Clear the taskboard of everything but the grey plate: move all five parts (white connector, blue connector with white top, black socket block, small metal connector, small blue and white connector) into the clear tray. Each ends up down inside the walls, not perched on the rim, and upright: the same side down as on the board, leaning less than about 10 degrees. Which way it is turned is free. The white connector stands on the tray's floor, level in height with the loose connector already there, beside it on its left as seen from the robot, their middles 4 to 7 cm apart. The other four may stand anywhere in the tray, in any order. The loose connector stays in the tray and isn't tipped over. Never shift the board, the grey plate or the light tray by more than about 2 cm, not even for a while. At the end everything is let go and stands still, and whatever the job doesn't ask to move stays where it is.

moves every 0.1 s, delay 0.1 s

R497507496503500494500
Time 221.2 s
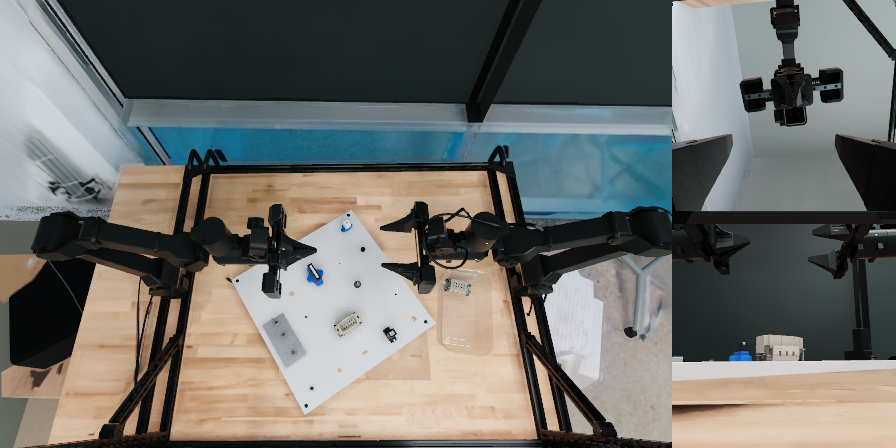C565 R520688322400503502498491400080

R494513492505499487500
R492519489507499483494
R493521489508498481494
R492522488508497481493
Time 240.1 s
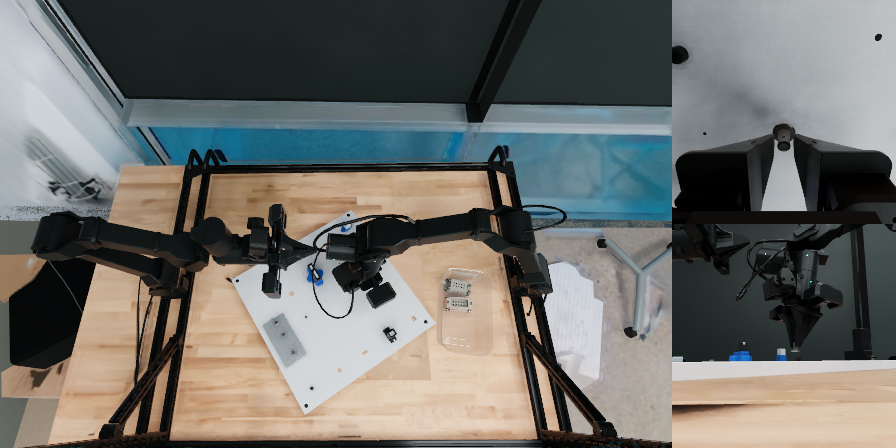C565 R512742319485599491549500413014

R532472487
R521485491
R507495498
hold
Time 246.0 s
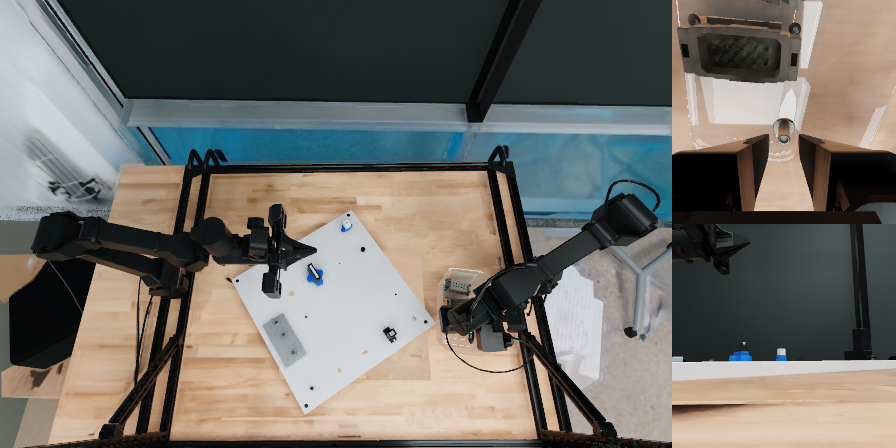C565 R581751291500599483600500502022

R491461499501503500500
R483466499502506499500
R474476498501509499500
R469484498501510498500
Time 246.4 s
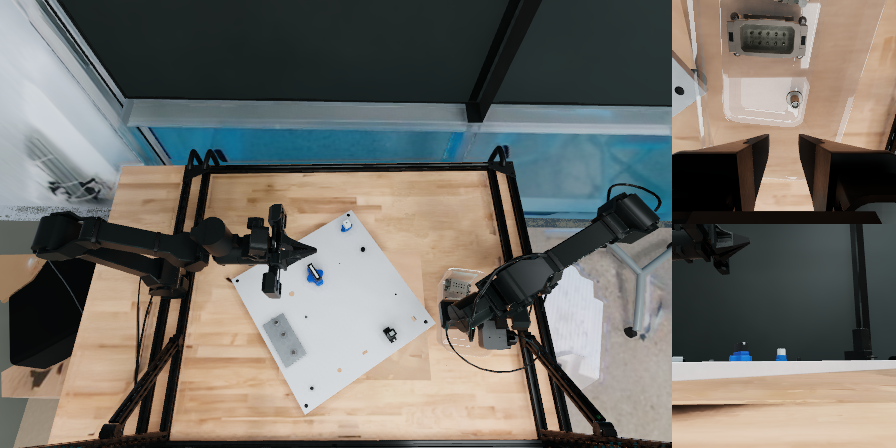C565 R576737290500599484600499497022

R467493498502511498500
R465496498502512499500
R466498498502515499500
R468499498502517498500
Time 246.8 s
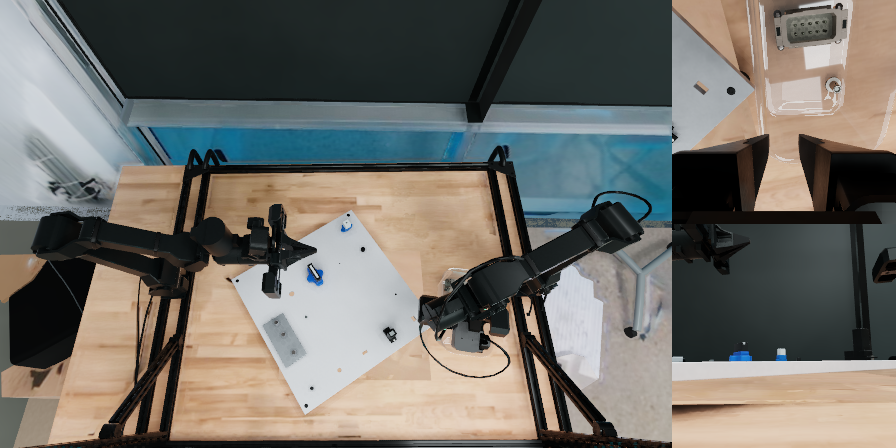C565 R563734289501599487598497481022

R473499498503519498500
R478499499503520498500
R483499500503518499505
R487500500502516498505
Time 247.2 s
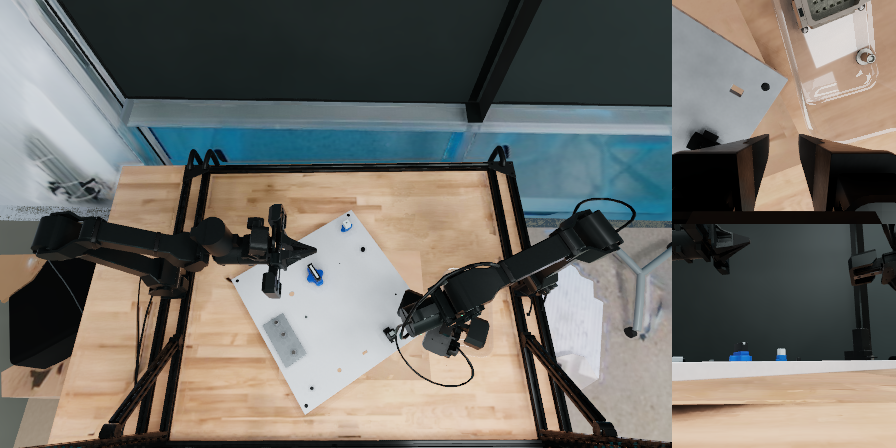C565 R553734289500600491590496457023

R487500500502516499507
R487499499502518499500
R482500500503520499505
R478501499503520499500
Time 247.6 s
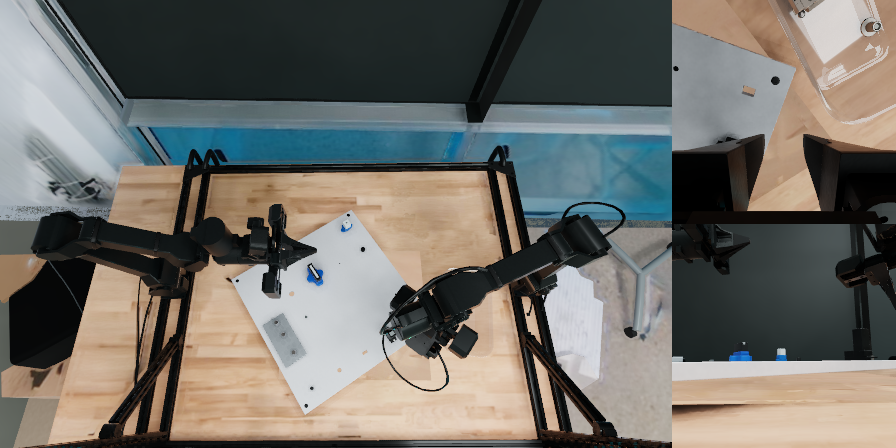C565 R548734288501600495577496437030

R475502499503516500500
R475502499502512500500
R479503499501509500500
R489500500501506500500
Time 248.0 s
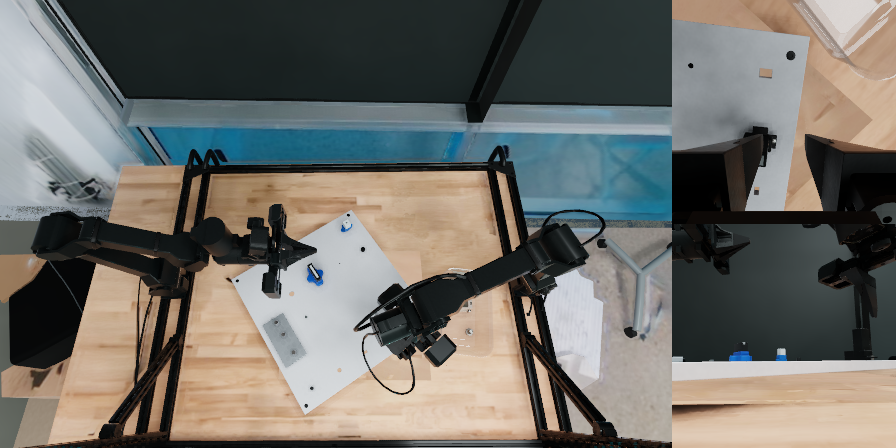C565 R539735288501600499563498422032

R491501499501503500500
R489502500500502500500
R489502499
R491501500500502500500
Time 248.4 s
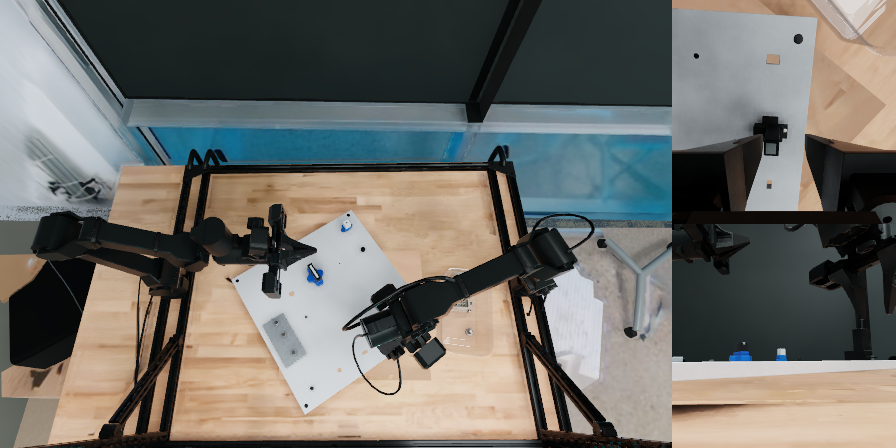C565 R535736288501600500559499419032

R492501499
R493501500
R494500500500501500500
R493500501500502500500
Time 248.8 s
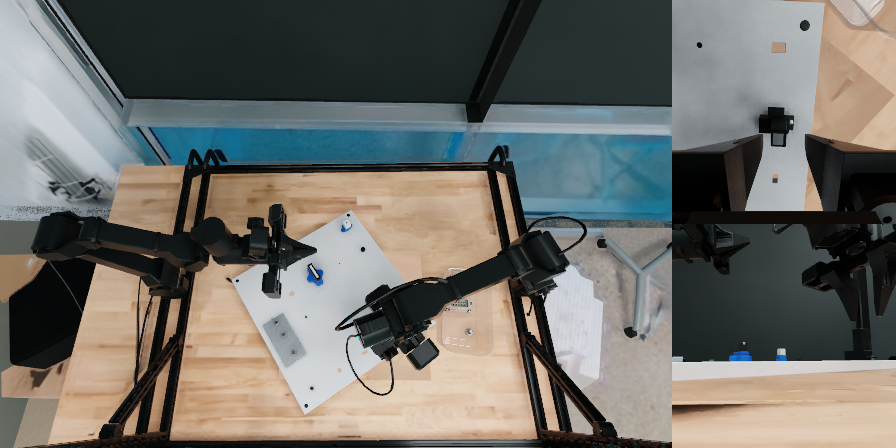C565 R532737287501600500558499419032

R494500501
R496500501
hold
hold
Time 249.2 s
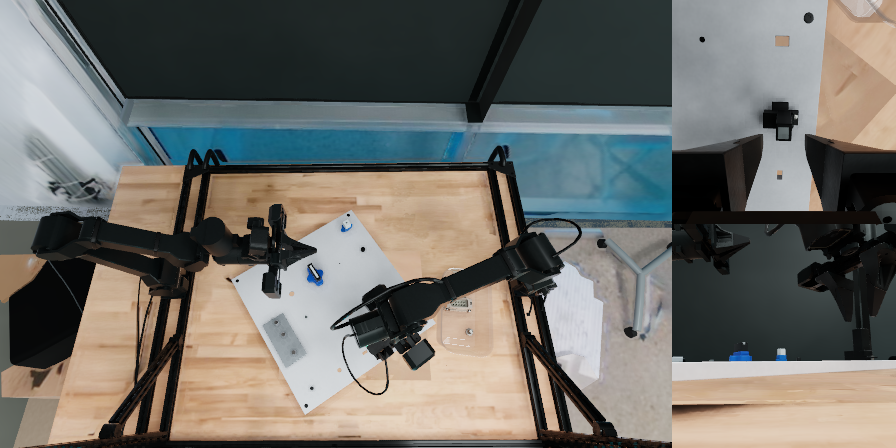C565 R530737287501600500557499418032

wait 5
R500507500
R500514500
R501518500
R500517500
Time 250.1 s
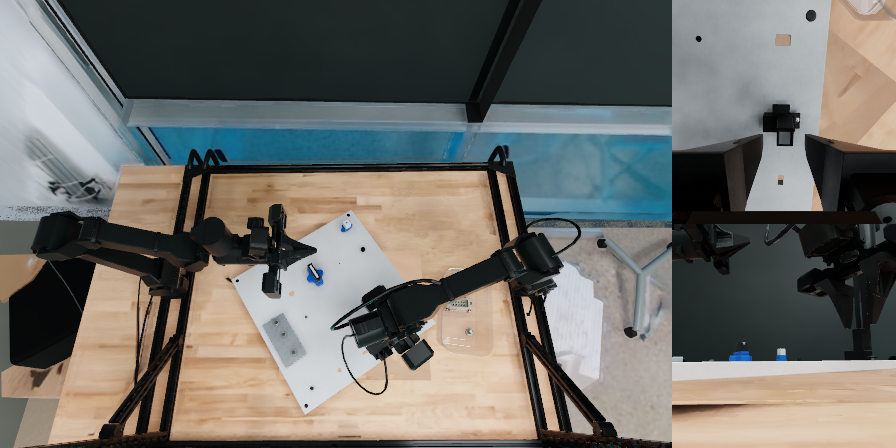C565 R530740287501600500557499418032

R500513499500500501491
R500509500501501500491
R501505500500500499471
R501502499500500500476
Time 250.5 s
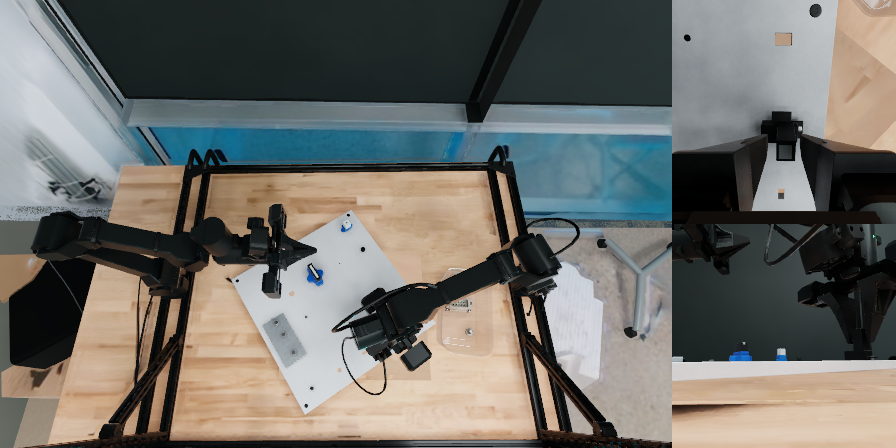C565 R530745287501600500556500417019

R501494500500500500488
R502487500500500500488
R507477501500500500488
R513471502
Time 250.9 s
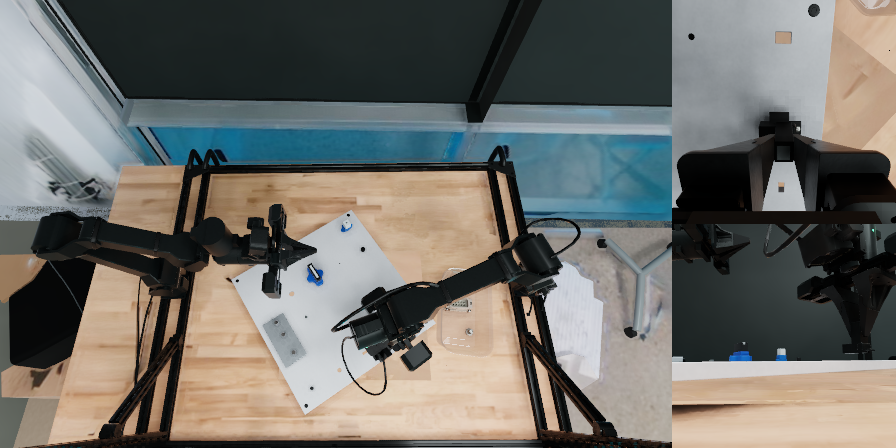C565 R530741287500600500556500417013

R525471505
R534473506
R524484504
R509495501
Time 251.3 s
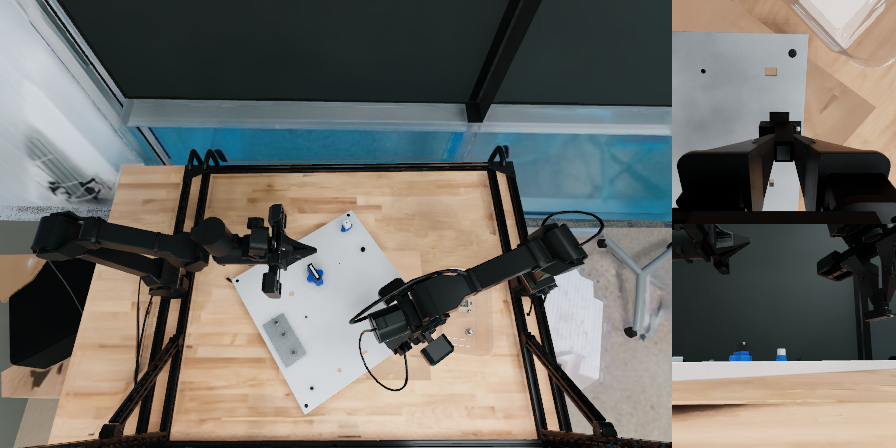C565 R540730289500600500556500417013

hold
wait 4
R510500502500493500490
R519502504501486500490
R525502505501481500490
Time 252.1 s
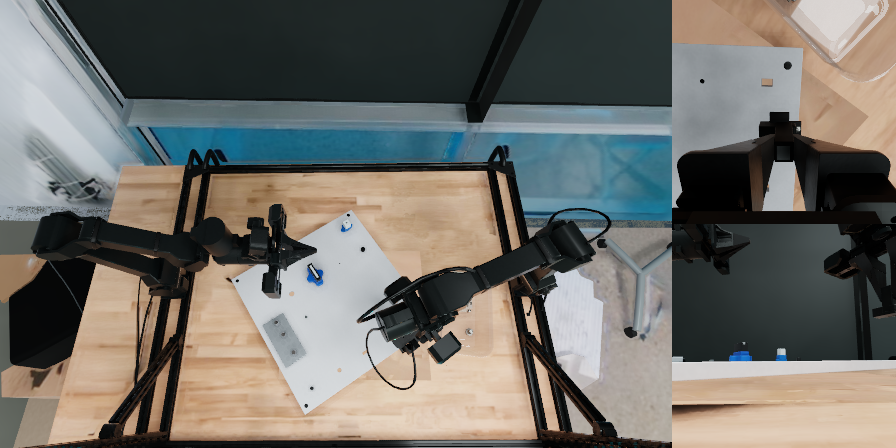C565 R543730290501600500560500420013

R527502505500480500490
R527501505500480500490
R525501506500480500490
R522501504500482500490
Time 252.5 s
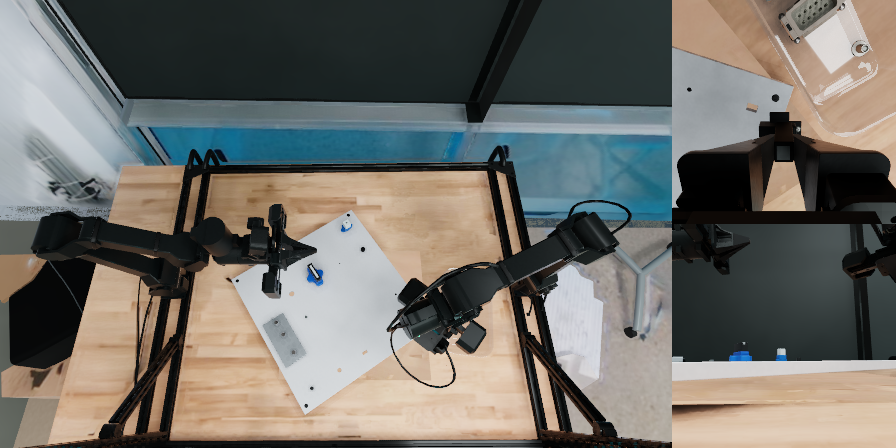C565 R555730292501600501582500443013

R519500503500483500490
R522500504501482500490
R527501505501481500490
R530501507501482500490
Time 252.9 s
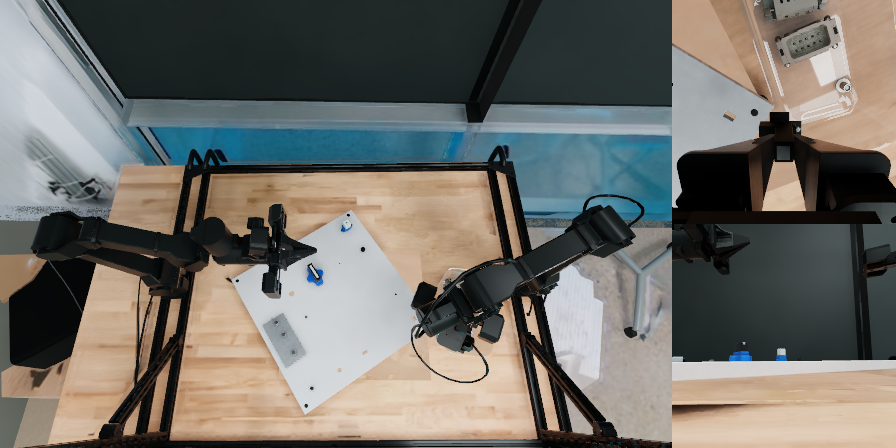C565 R563730294501600501592499462013

R529501507500484500490
R530505506500483500490
R532509506500483500490
R523519504500488501490
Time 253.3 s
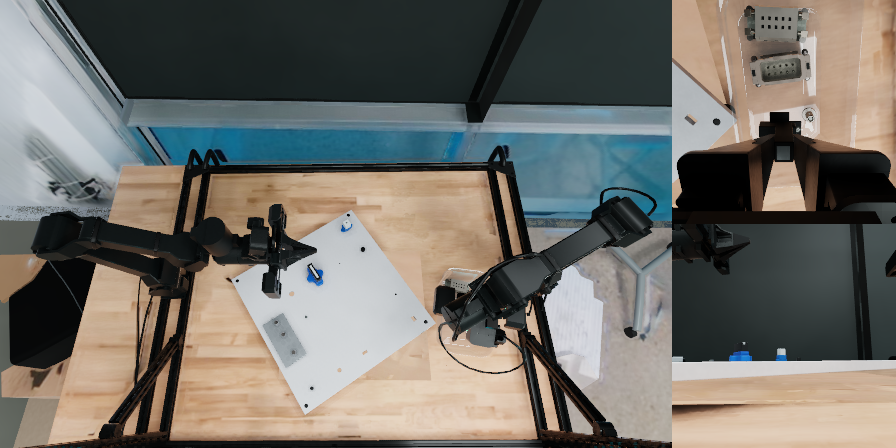C565 R575732296501600501599499485013

R514526502500492501490
R506517501500497501490
R501515500
R498517500
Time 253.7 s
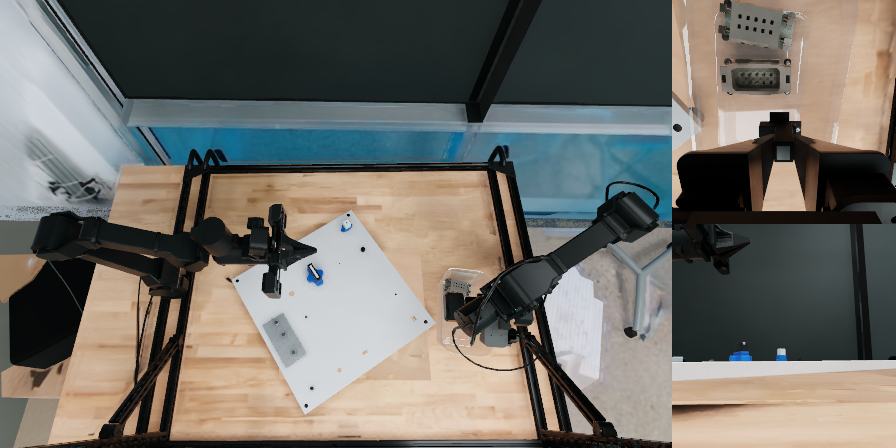C565 R580739297500600501600500495013

R499519500
R500513499
R500510500
R500510500
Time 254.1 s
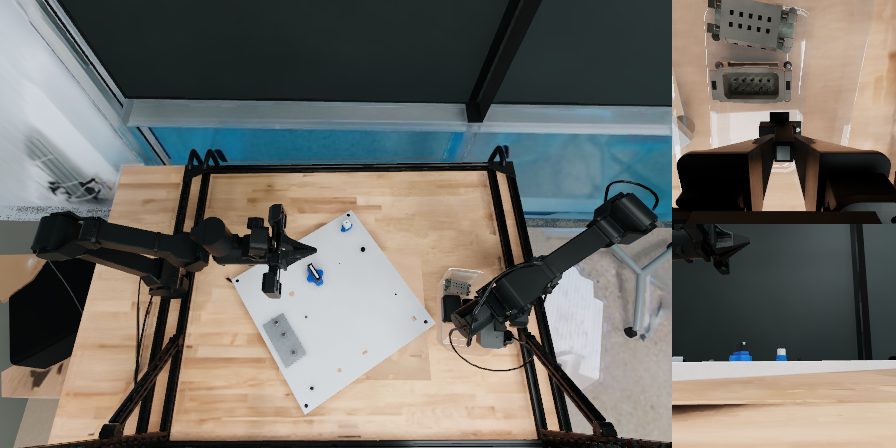C565 R580746297500600501600500494013

R499508500
R500507500
R500506500
R500507500
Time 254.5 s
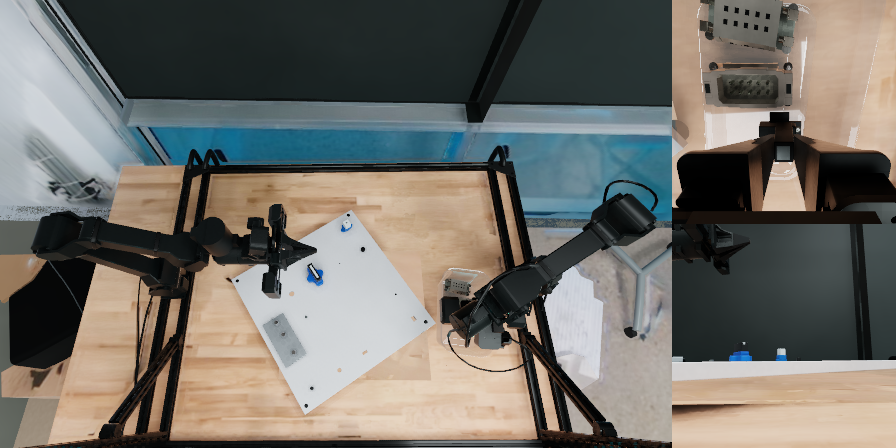C565 R580749297500600501600500494013

R499505500
R500504500
R500503500
hold
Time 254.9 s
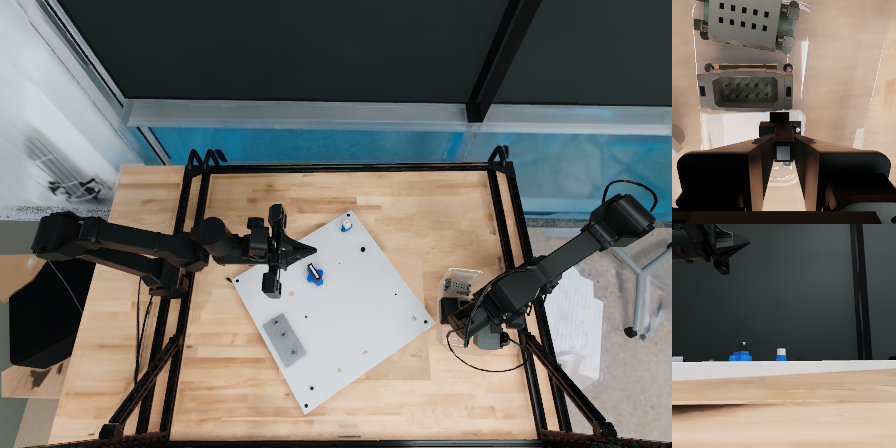C565 R580751297500600501600500494013

hold
hold
hold
R500500499500500500514
R500500499500500500507
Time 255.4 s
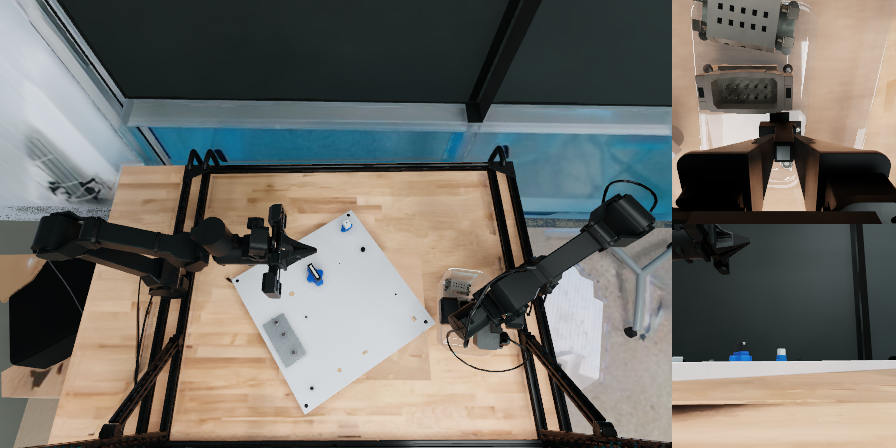C565 R580751297500600501600500494014

hold
R499499500
R499493500
R500487500
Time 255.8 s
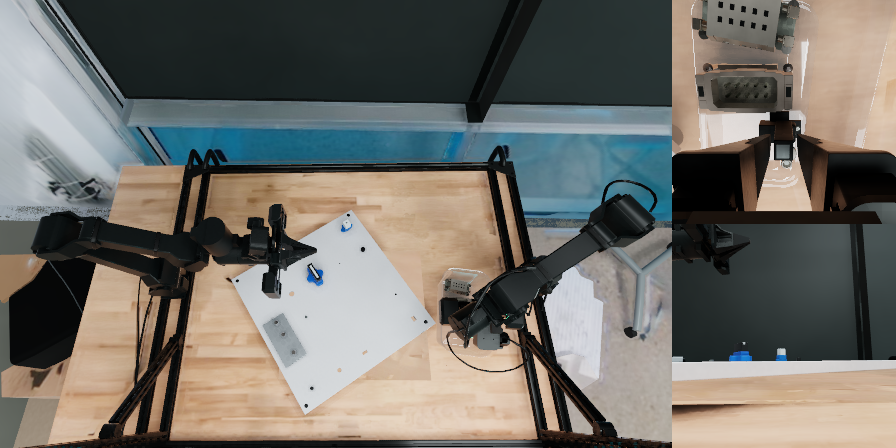C565 R580751297500600501600500495020

R498473500
R499463500
R490464502499502501500
R483469506498503501500
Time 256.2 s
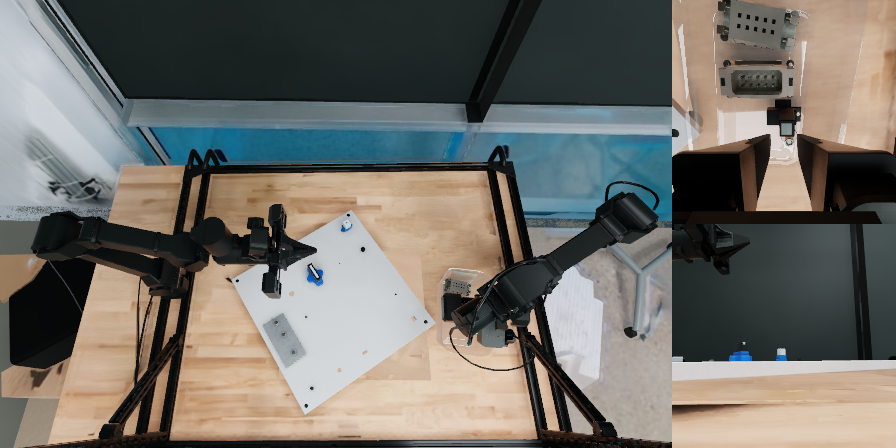C565 R579740297500600501600500494020

R473481508498504503500
R469488509498505503500
R468496510498505503500
R466497510498506504500
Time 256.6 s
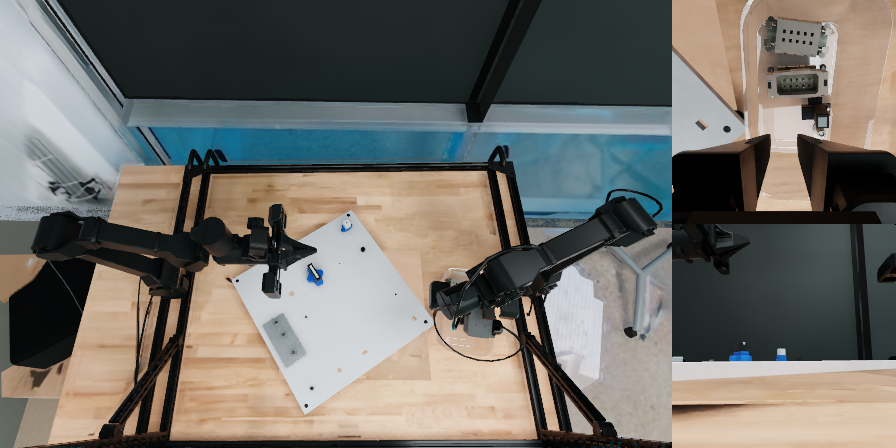C565 R569733301496600499599503488020

R466499509497507504500
R466499509496507504500
R467499509495508505506
R467500509495509505506
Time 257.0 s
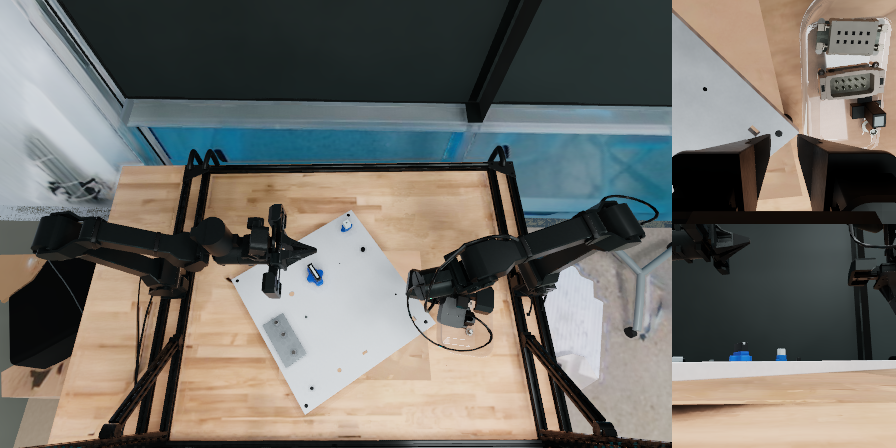C565 R556732304491599495597508478021

R466500509495510505509
R465498509494511505506
R466499509493511505509
R466498509493511506507
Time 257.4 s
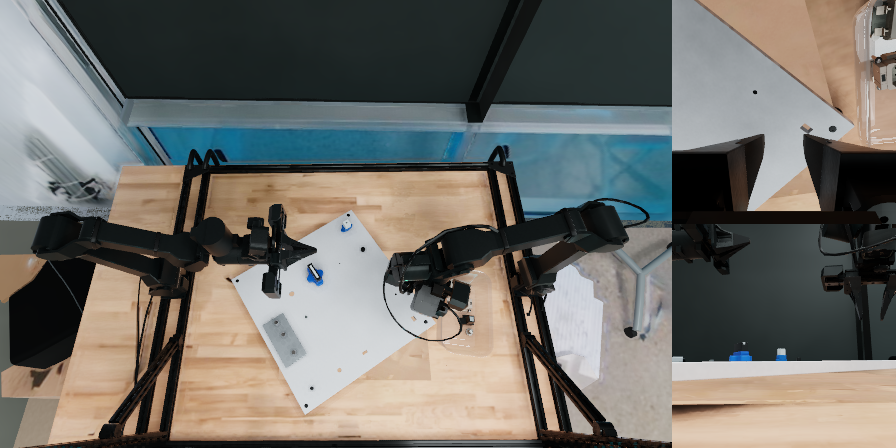C565 R540732309482598489592513462032

R466499509492511506510
R466499509492511506507
R466499509492511505509
R466498509492511505506
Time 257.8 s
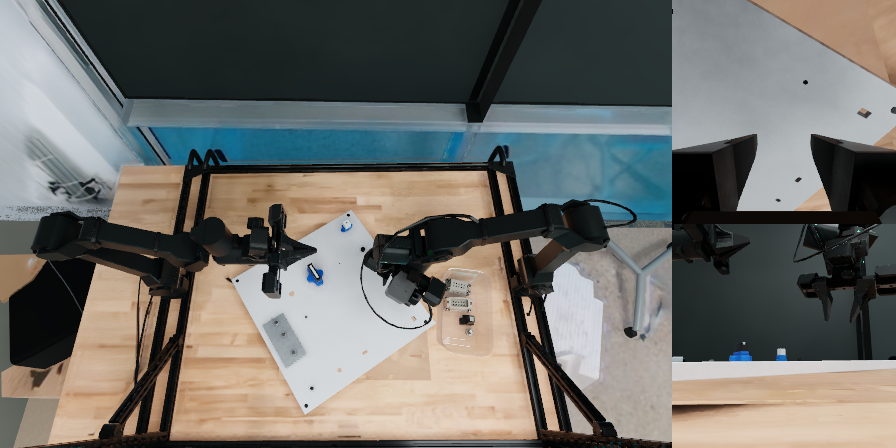C565 R527732312472594482583515447044

R466498509491510505510
R466499509491510504507
R466499510491510504509
R466498508491510504506
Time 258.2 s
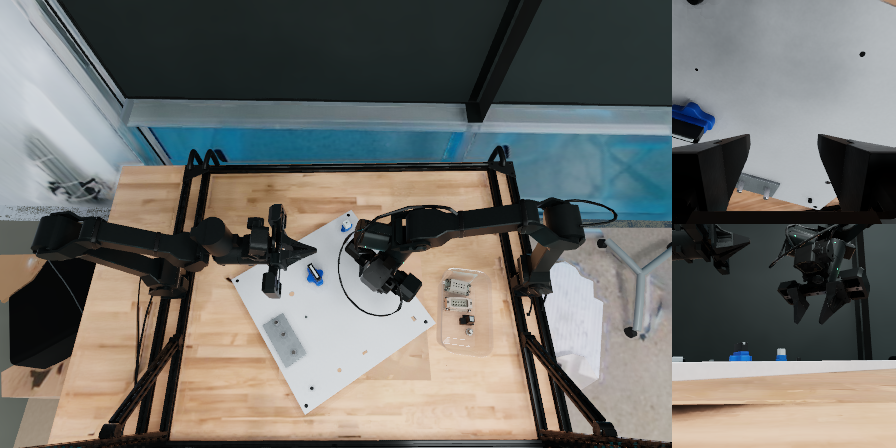C565 R513732316463590476574512433054

R466499509491509504509
R466499510491509504506
R467502510491508503507
R466502509492508503500
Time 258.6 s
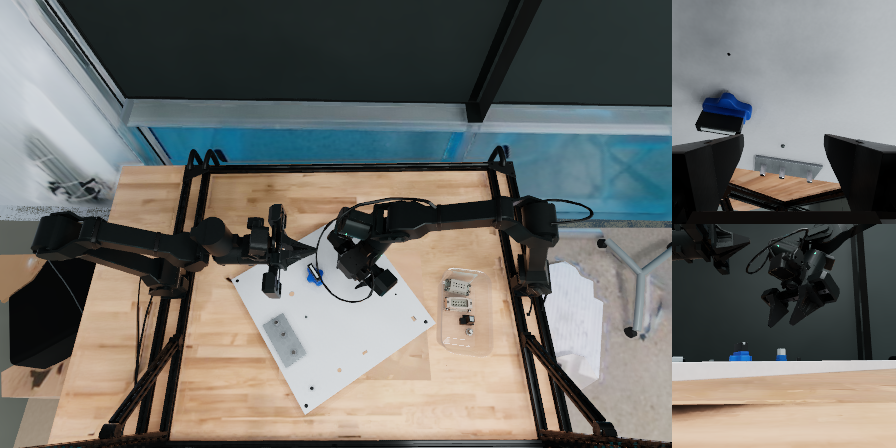C565 R501733319457585471565508425063

R469503508493506502505
R474503507495504502500
R479502505496503502500
R489502504497502501500
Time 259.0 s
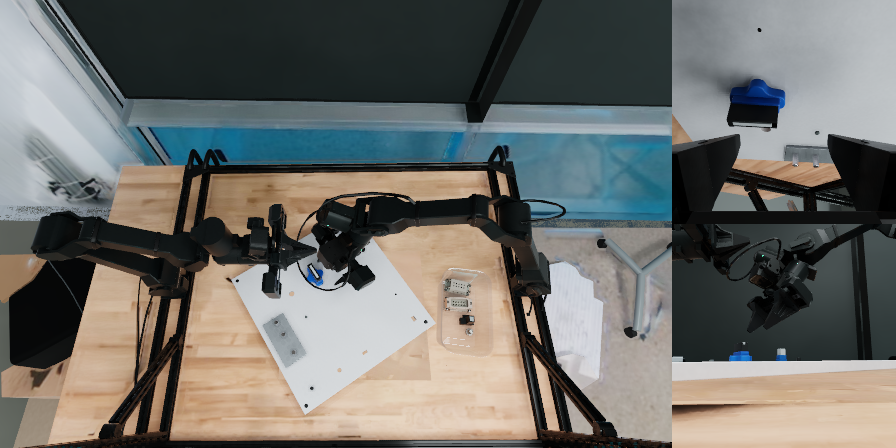C565 R490734323452582468559503419068

R491501503
R490502503499502500500
R489502503
R492502502498501500500
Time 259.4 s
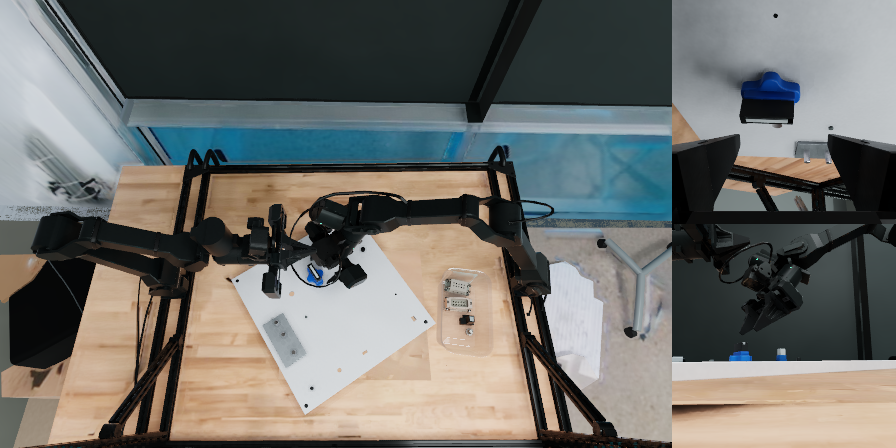C565 R485736324451581468556501417068

R493501502
R494501502
R494501502499501501500
R494502502
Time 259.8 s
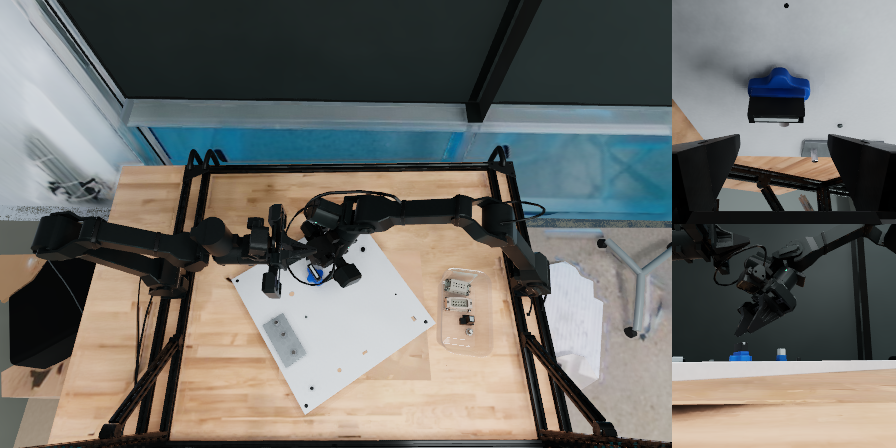C565 R483736324450580467556500417068

R495502501
R497501501
hold
hold
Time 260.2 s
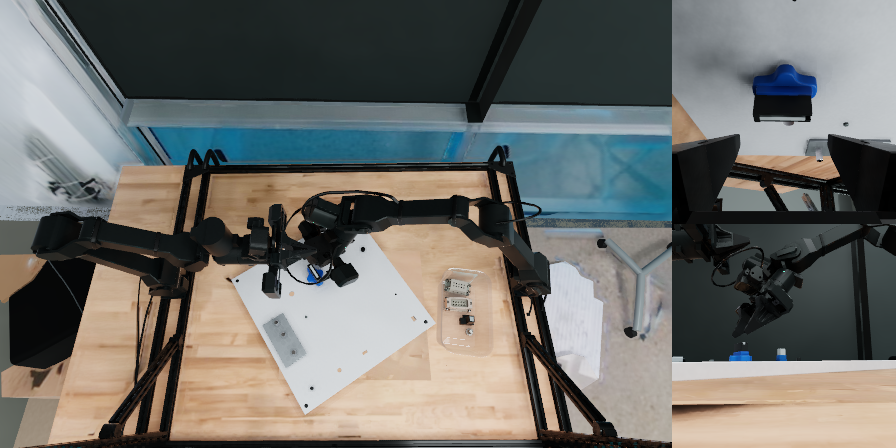C565 R481737325449580467556500417068

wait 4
R500505500
R500512500
R499516501
R500516501
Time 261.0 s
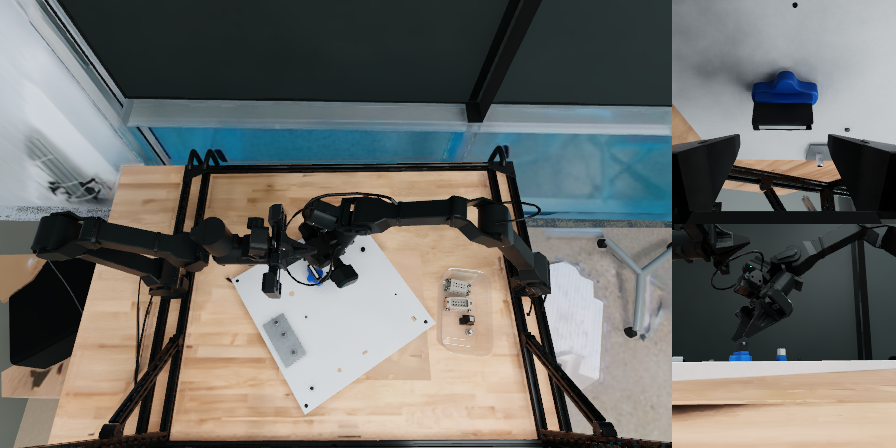C565 R481740325449579466556500417068

R500513501500501500489
R501510501500500500489
R500504499500500500469
R500502500500500499475
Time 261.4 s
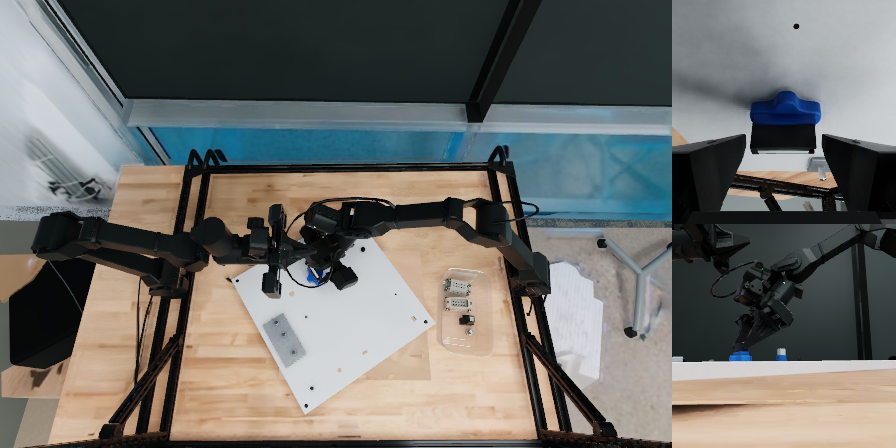C565 R481744325449579466555500417054

R500493500500500500485
R500485500500500500488
R506477497500500500488
R512472495500500500488
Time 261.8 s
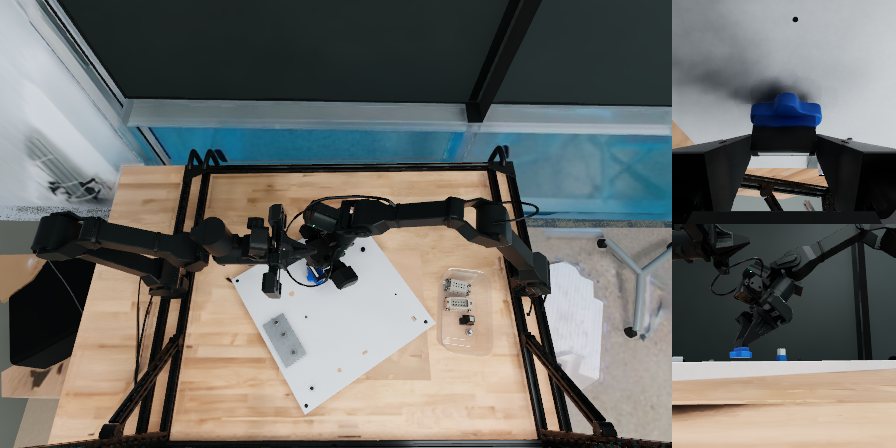C565 R482739325450580466555500417047

R524471491
R533474487
R521485492
R507494498
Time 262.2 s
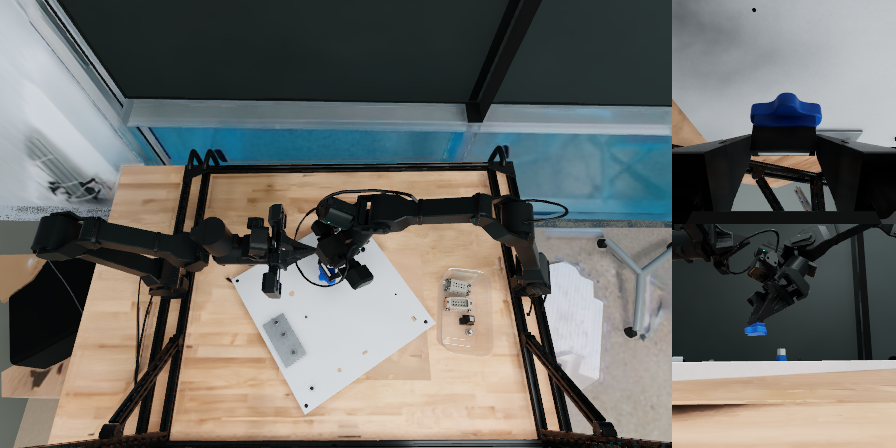C565 R491729321449579466555500417047

hold
hold
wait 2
R514500495500503499490
R527501490500507499490
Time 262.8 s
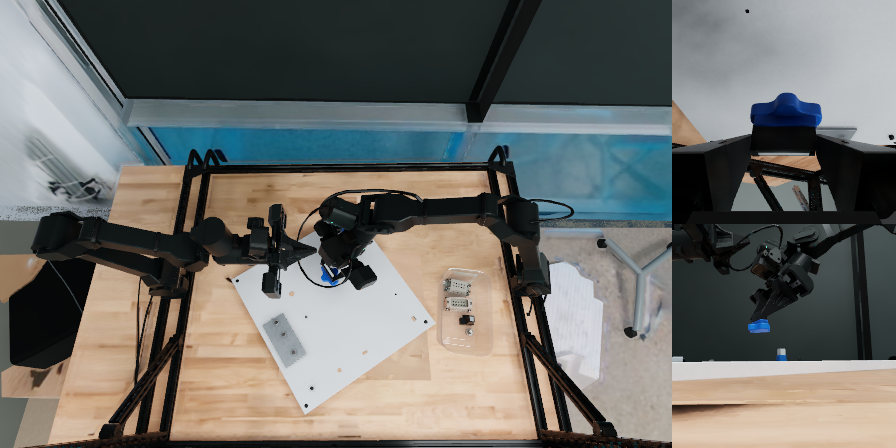C565 R492729321449580467555500416047

R534502486500509498490
R533502486500510498490
R533500487500510499490
R534501487500510499490
